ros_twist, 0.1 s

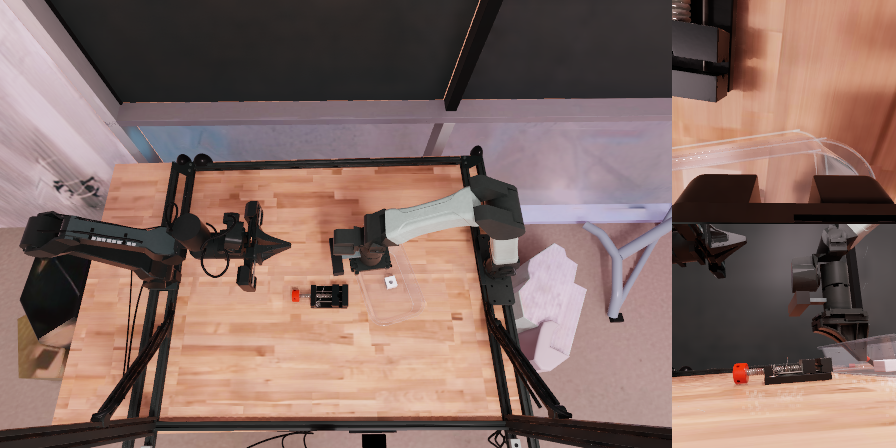R 310 -11 33, 2 1 -100, 12 -99 -1, 7. Camera 447 323 1062, -1 -41 -91, -100 1 1

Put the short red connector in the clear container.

twist: {linear: {x: -0.020, y: 0.001, z: 0.030}, angular: {x: 0.01, y: 0.14, z: 0.01}}
gripper: {position: 0.022}
